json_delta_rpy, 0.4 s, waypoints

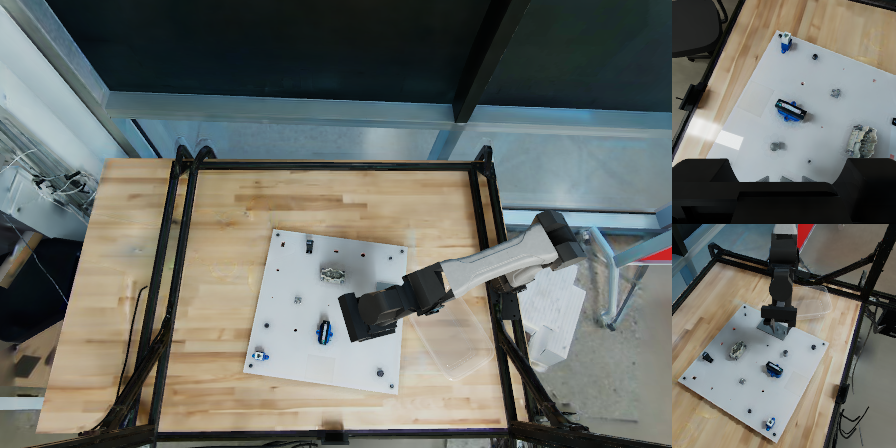R 377 117 125, 50 13 -85, 28 -96 2, 40. Camera 482 261 1052, -3 -39 -92, -100 1 3

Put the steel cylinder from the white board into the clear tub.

{"arm": {"position": {"x": 6.4, "y": 12.5, "z": -28.9}, "rotation": {"roll": -0.6, "pitch": 3.4, "yaw": 2.8}, "grip": 0.56}}
